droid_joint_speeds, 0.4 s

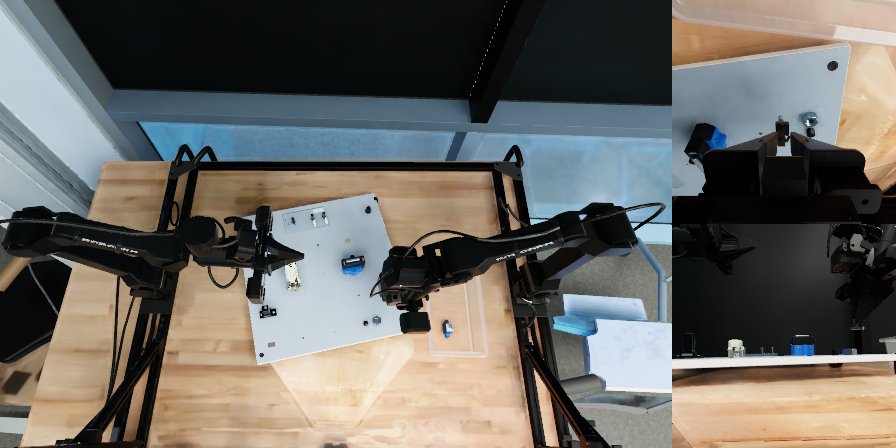R joints 7 86 56 -36 0 1, 335 42 98, 39 5 -92, -12 99 0, 11. Camera 449 311 1053, 2 -43 -90, -100 -2 -1

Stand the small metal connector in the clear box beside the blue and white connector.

[0.33, -0.99, -0.64, -0.41, 0.19, 0.50, 1.00]
